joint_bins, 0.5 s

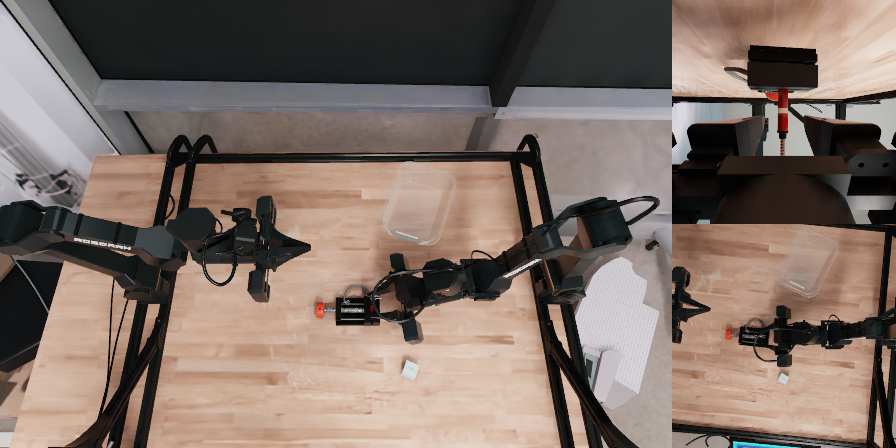R joints 7 100 26 51 0 0, 409 51 69, 91 12 -39, -13 99 0, 41. Camera 465 327 1033, 3 -44 -90, -100 -1 -2

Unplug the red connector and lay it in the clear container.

128 128 128 127 129 128 0
